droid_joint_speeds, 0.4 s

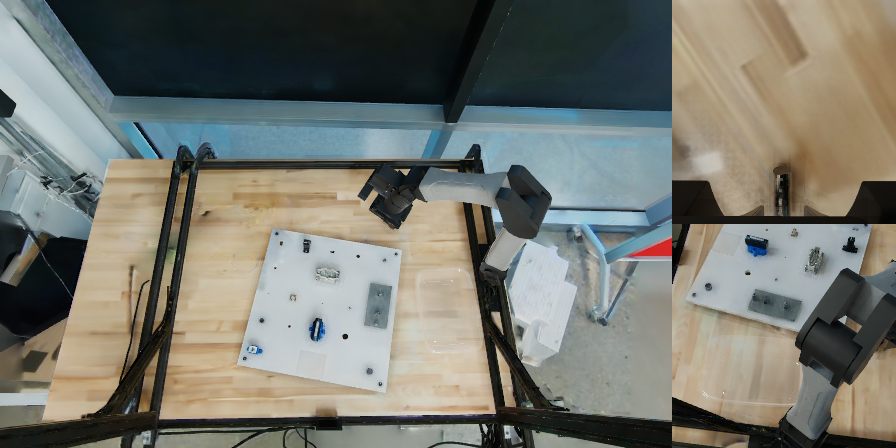R joints -32 99 63 -41 0 0, 258 -163 26, 18 -12 -98, -53 -85 1, 34. Camera 460 293 1065, -2 -40 -92, -100 1 2

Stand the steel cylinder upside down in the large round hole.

[0.00, 0.67, 0.83, -0.85, 0.00, -0.01, 0.54]
